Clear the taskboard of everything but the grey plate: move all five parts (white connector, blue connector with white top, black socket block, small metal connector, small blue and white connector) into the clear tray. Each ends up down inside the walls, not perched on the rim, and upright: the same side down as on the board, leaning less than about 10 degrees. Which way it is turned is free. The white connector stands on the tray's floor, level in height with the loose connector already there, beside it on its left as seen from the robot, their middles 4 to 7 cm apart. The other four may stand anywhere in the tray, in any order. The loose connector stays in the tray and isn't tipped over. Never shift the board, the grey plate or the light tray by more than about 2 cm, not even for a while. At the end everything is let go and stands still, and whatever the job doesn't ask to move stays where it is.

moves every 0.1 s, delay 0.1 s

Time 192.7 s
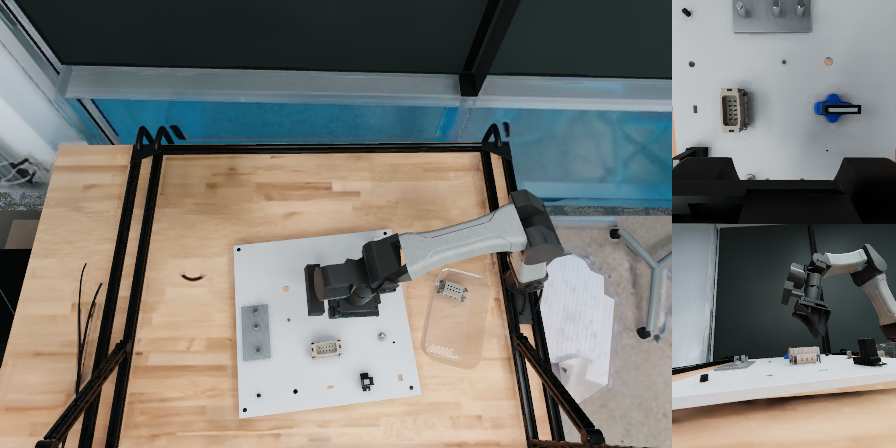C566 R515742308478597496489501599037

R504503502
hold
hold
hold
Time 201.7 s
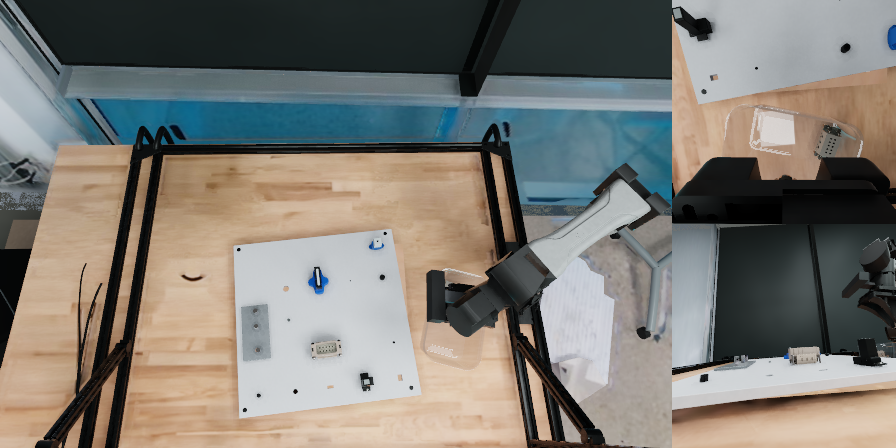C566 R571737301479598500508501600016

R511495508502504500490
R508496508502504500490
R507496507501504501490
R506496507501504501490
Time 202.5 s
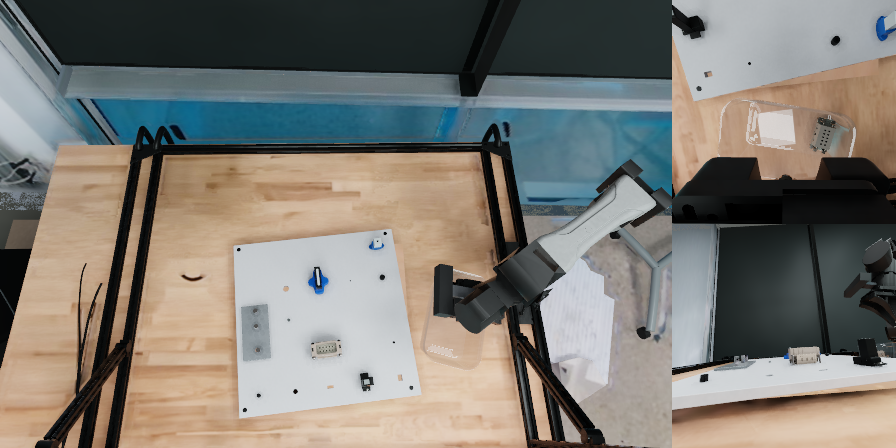C566 R573736303479598502511500599016

hold
hold
hold
hold
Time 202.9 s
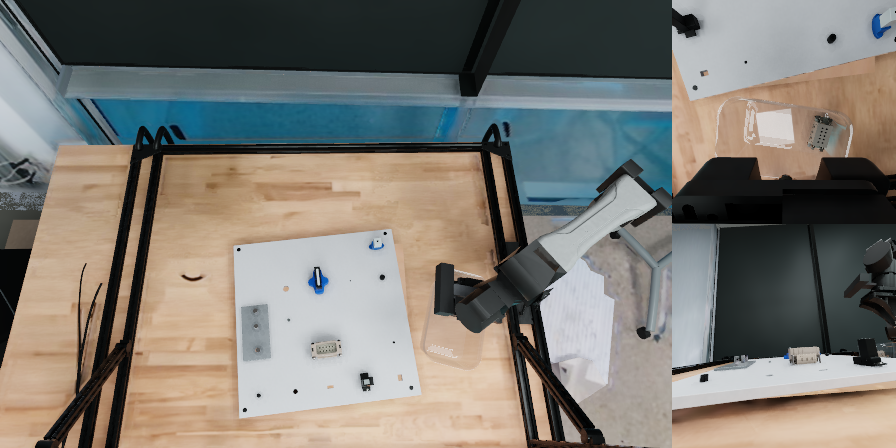C566 R574736303479598503512500599016

R495503497
R491506496499498500490
R481514492499496500490
R472522489499495500490
R467531486498494500490
R466534485496493502490
R471536485495493503490
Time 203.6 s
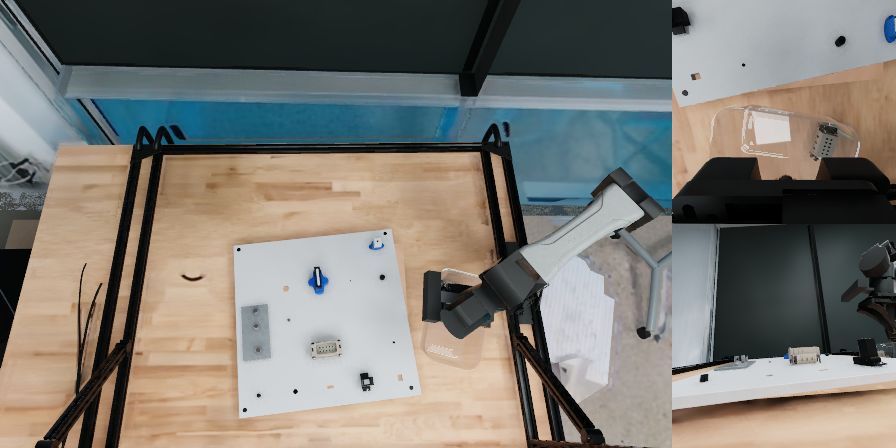C566 R569744302483598506509496599016

R476535486495494503490
R481526488494496503490
R483523489494497503490
R485521490494497503490
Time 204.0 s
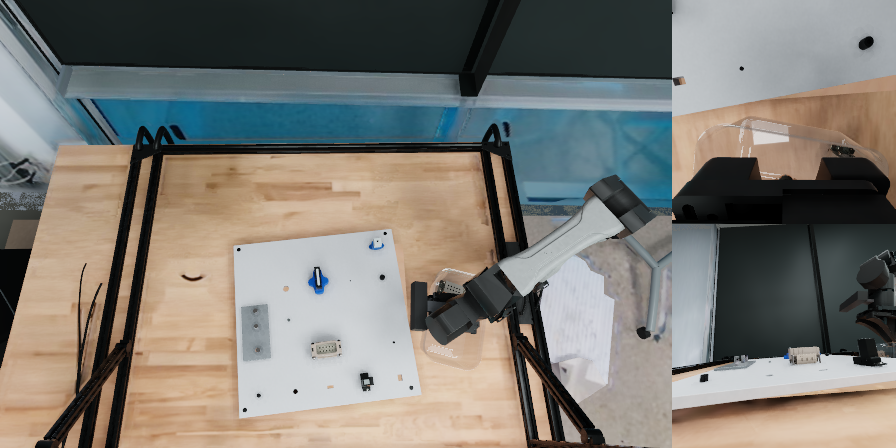C566 R566752301482598505507496600016

R487522490495497503490
R489521491496497502490
R488517491496498502490
R488515491496498502490
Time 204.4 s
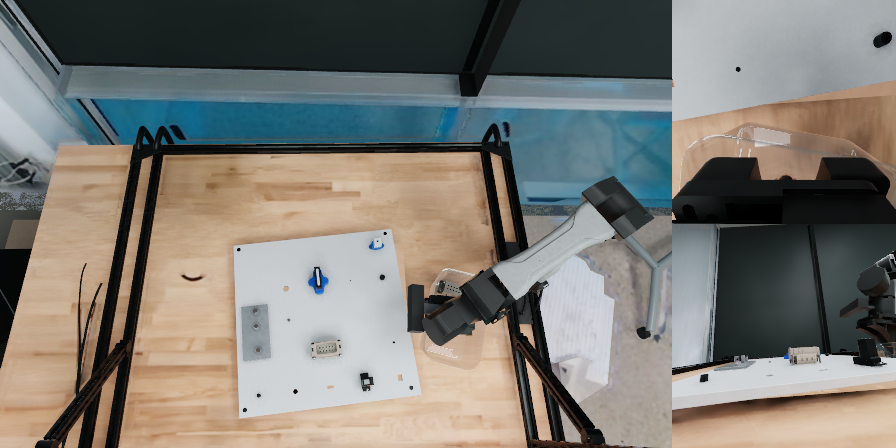C566 R565758301482598504506497600016

R489514492496498502490
R493513494497498502490
R495512496497498502490
R496510497498498502490
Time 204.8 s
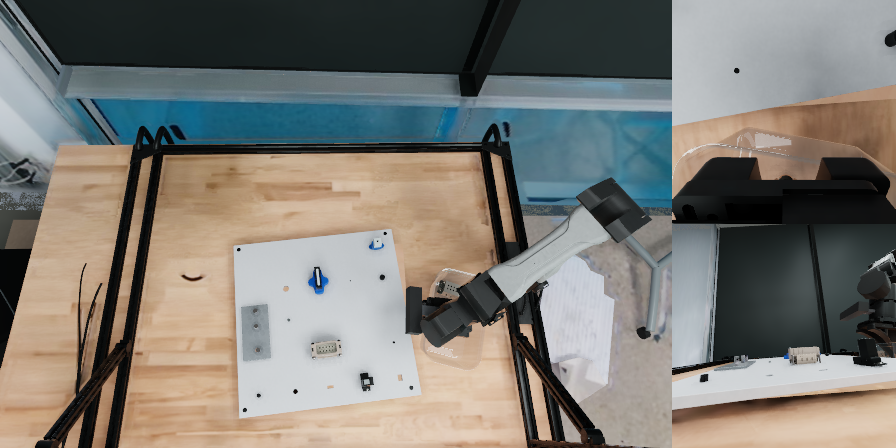C566 R565761301481598504506497600016

R495507496497498502490
R493505494497498502490
R492503494497498503490
R492503493497498503490
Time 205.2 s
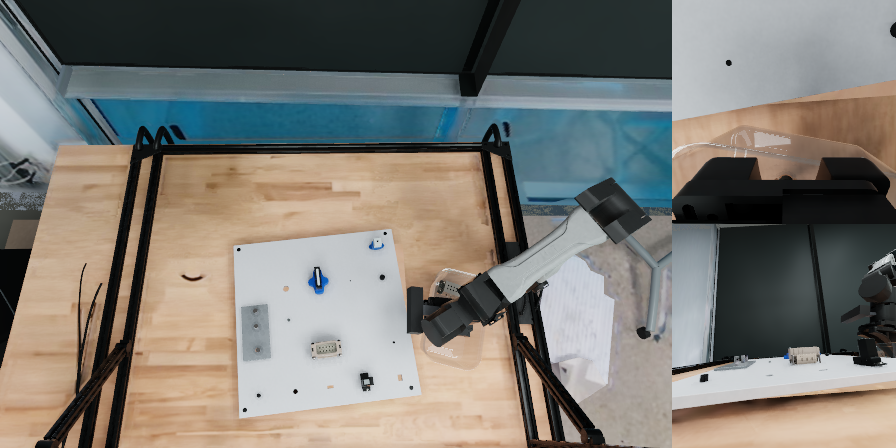C566 R566762301481598504506497600016

R492503494497498502490
R492502495497498502490
R493502495498498502490
R496502496
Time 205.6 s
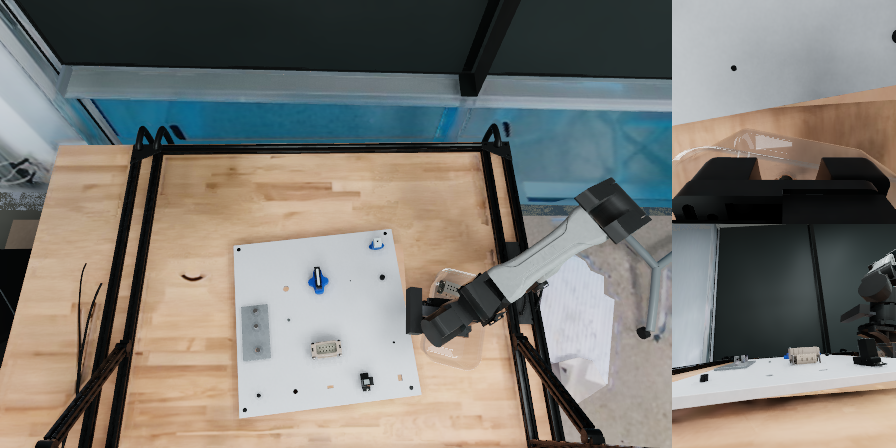C566 R564762300479598502505499600016

R499502498
R501502499
R502501500
R502501500
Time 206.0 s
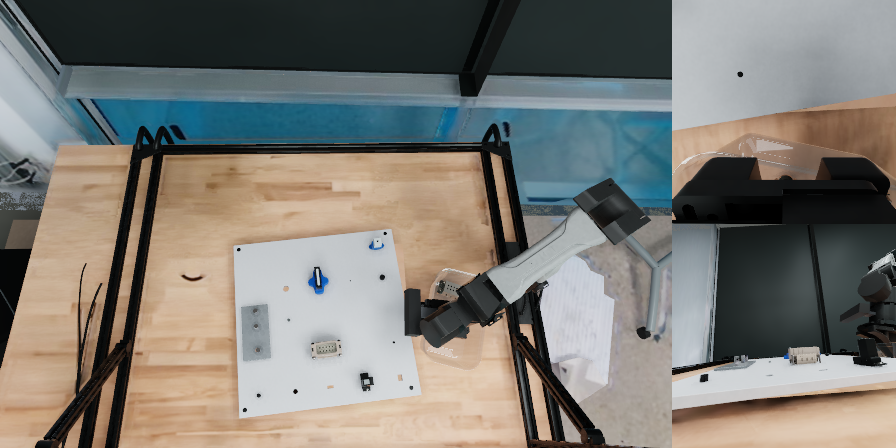C566 R563762300478598502505499600016

hold
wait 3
R501500501500500499514
R501500501500500499511
R501500501500500499510
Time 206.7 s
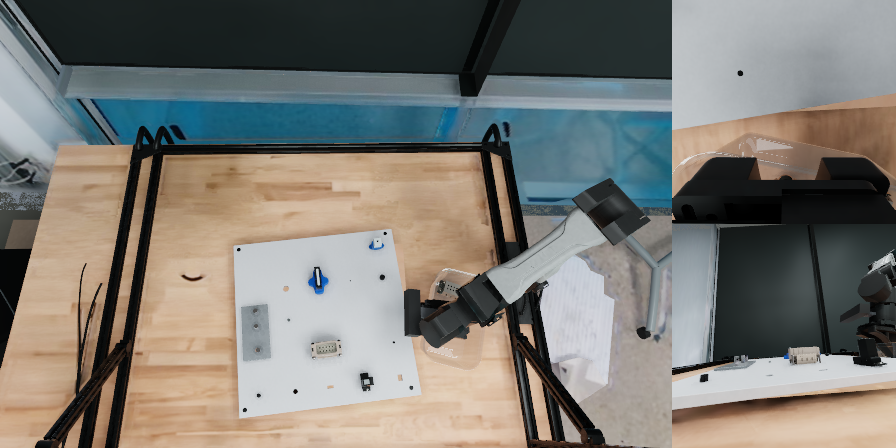C566 R563763300479598501504499600031

hold
hold
hold
hold
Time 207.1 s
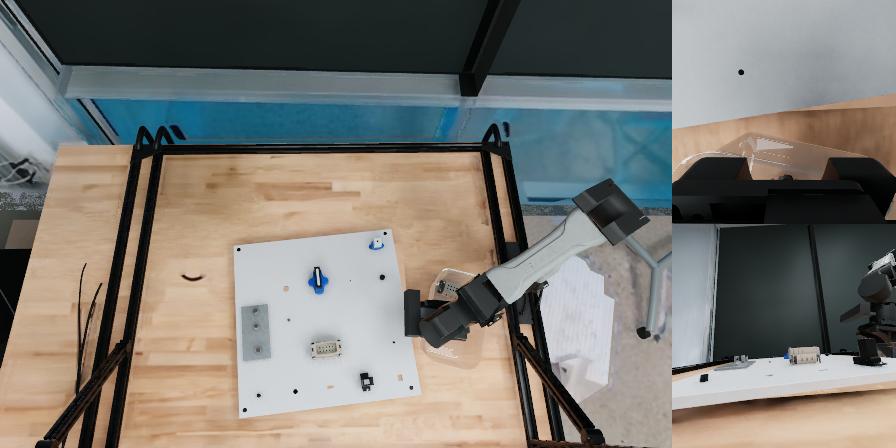C566 R563763300479598501504500600024

R501494501
R501487501
R500471501
R497455499
R483443495499500503500
R475440495498500503500
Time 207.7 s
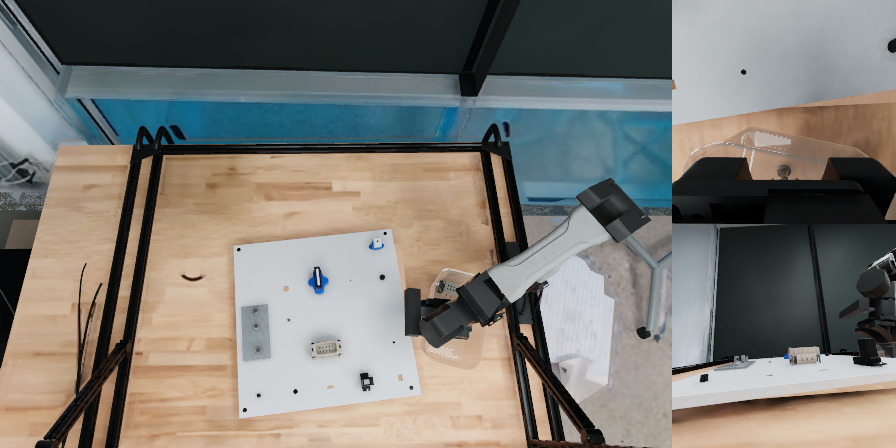C566 R562754299480598502504499600025

R469455496500499502528
R468471497501498500528
R468486496503496498516
R479491498502497498500
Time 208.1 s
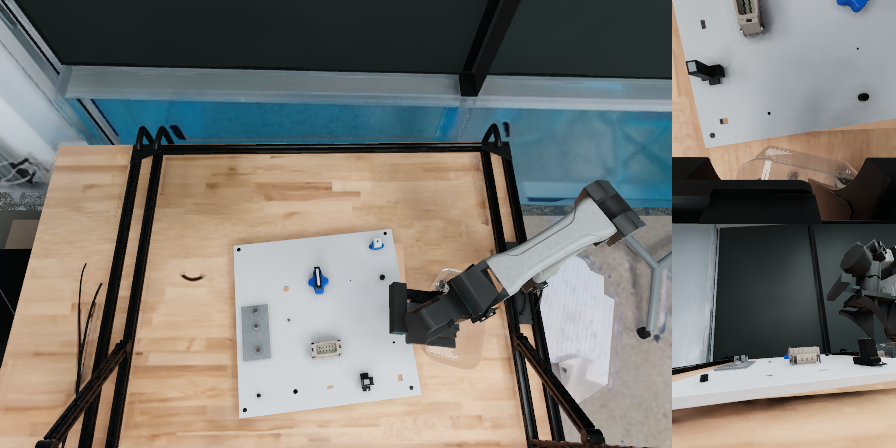C566 R550744297476597500503500600054

R474490496501496501500
R468490494500496503500
R458491491500496504500
R464492492500496504500
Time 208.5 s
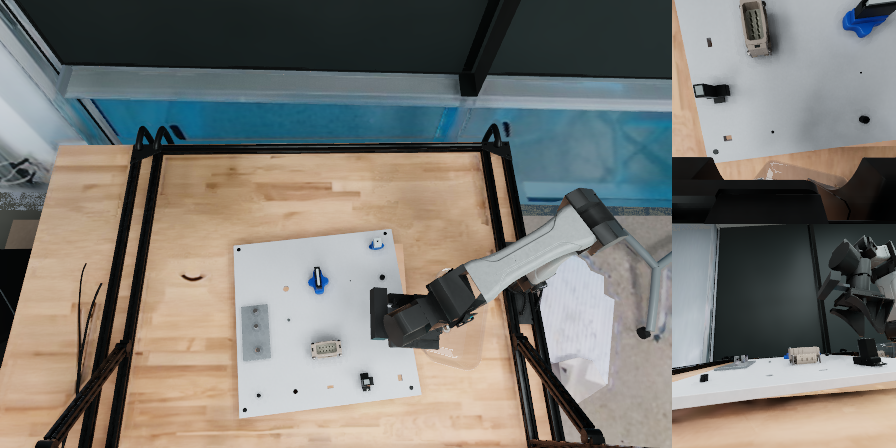C566 R540743295476597501500499600052

R462491491499496504500
R458490490499496505500
R450490489499496506500
R461492491499496505500
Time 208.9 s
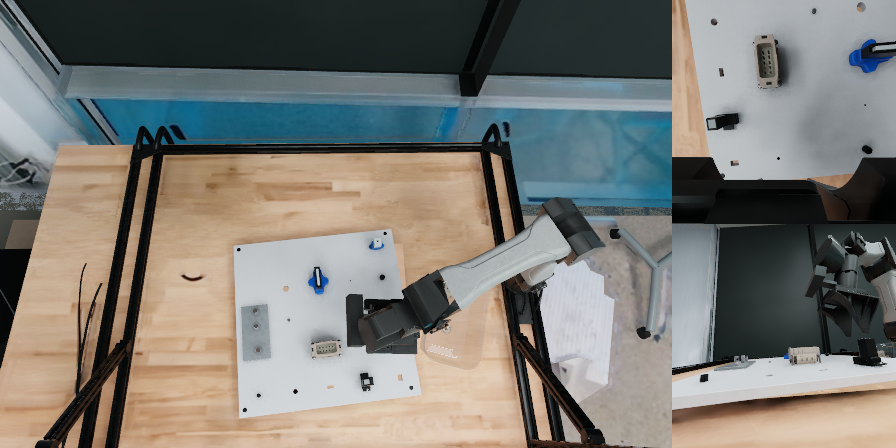C566 R528742293474597500497499600052

R462492492499496505500
R460492491499496505500
R454491489499496505500
R462492492499496504500
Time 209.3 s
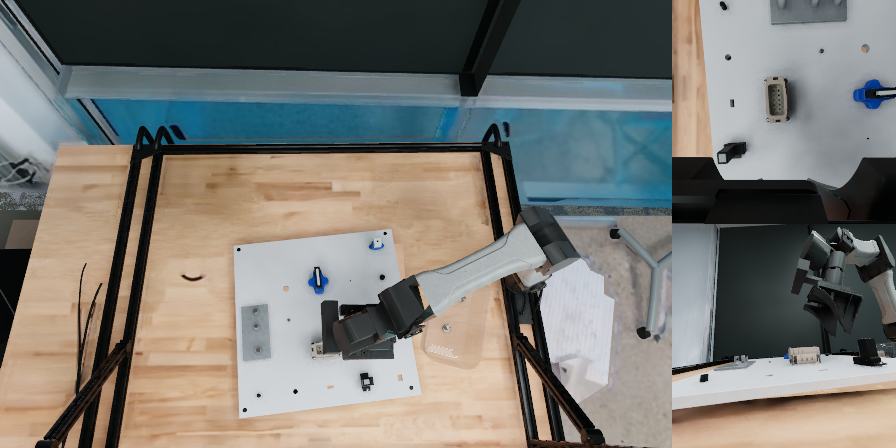C566 R516742290470595498493500600052

R470494494500496503500
R478494496500497502500
R480494496
R483495497
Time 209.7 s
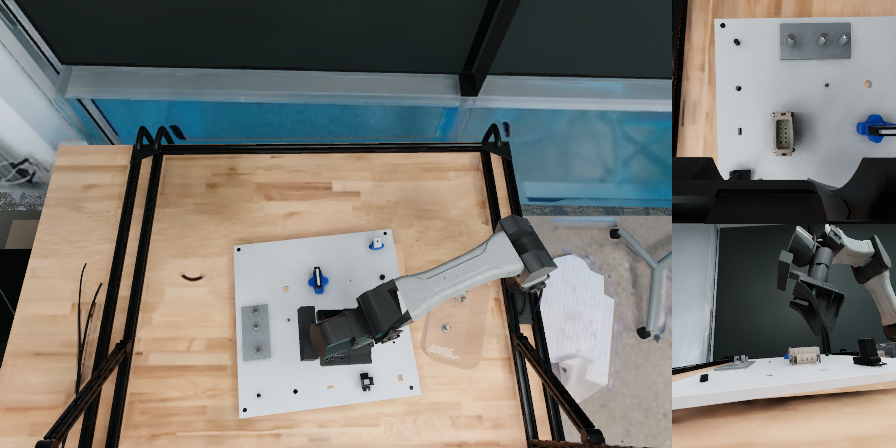C566 R506741288467594496490500599052

R487495499501498500500
R490496500
R492496500
R491496500
